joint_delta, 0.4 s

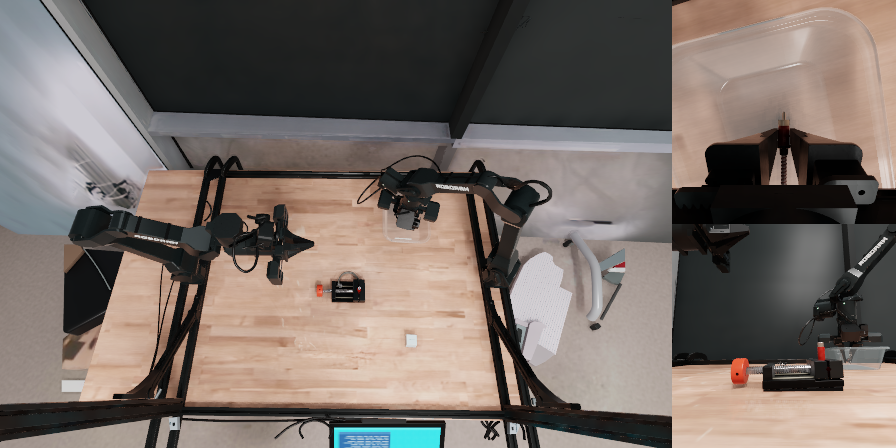R joints -36 107 64 -43 11 -110, 255 -223 22, -5 -20 -98, -96 27 -1, 11. Camera 473 324 1046, 1 -44 -90, -100 -2 0

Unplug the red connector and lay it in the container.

R500507499506501499517
